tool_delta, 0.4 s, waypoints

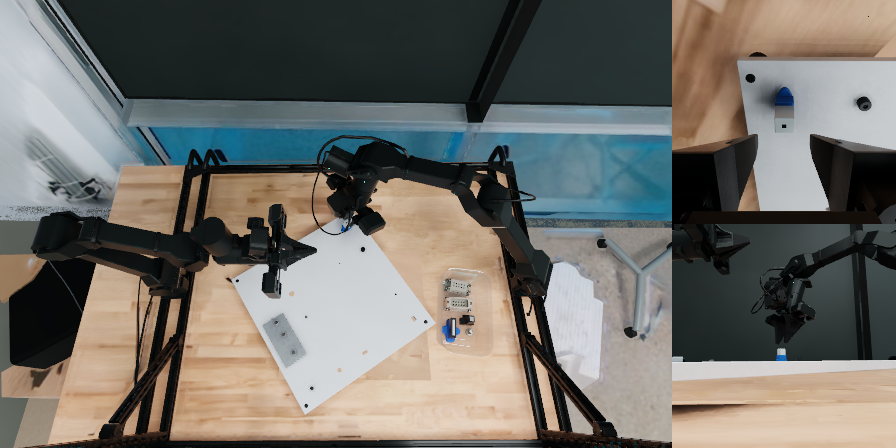R 19 937 460, -26 95 -16, 54 0 -84, 40. Camera 1028, -1 90 43, 100 1 0

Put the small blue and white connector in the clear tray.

R506501523500500500494
